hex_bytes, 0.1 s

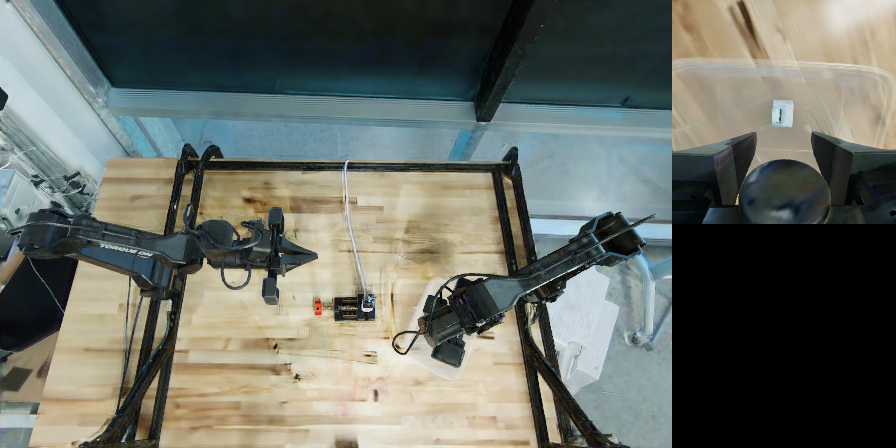R 275 960 178, 1 100 -1, -41 0 -91, 50. Camera 1044, 1 91 41, 100 -1 0

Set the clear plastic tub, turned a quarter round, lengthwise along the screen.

7FD8048938008008005E4
